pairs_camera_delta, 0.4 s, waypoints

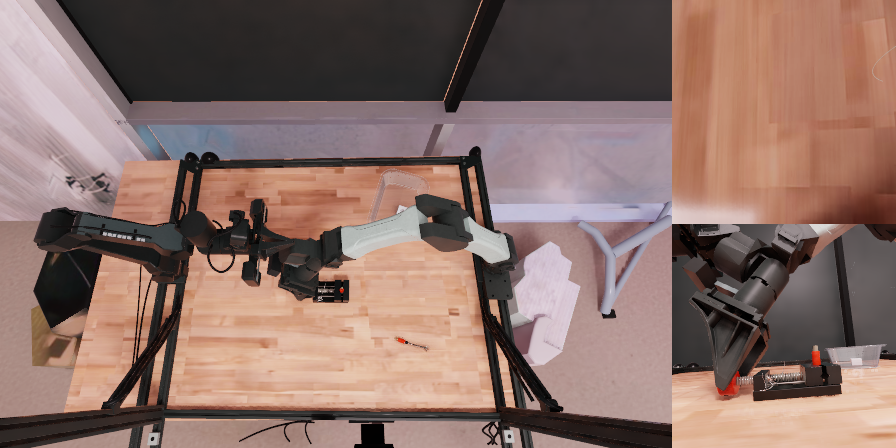R -95 186 1060, -53 55 65, 0 -76 65, 40. Camera 1068, 0 -39 -92

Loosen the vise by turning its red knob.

position x=+2 y=-15 z=-6 rotation rx=+25.3 ry=+0.4 rz=+0.9 grip=+1
